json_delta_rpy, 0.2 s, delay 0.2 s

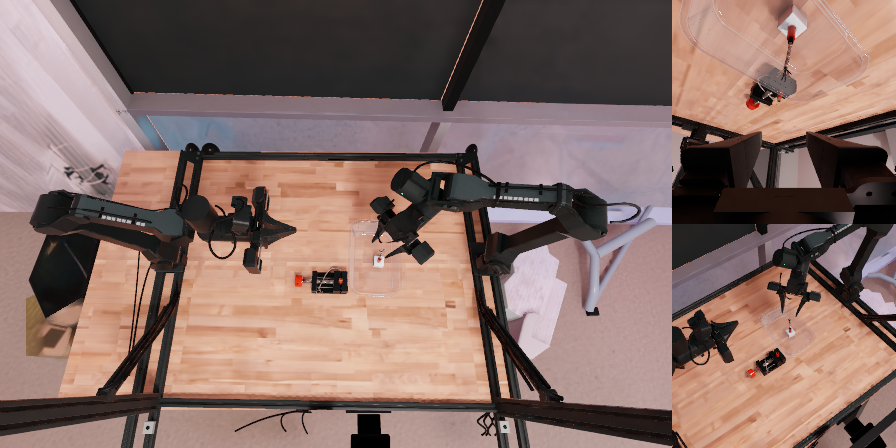R 325 2 168, 57 38 -73, -62 78 -8, 46. Camera 468 315 1024, -3 -40 -92, -100 0 3

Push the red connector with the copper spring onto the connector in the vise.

{"arm": {"position": {"x": -0.8, "y": 0.1, "z": -6.7}, "rotation": {"roll": -1.4, "pitch": 2.9, "yaw": 2.7}, "grip": 0.52}}
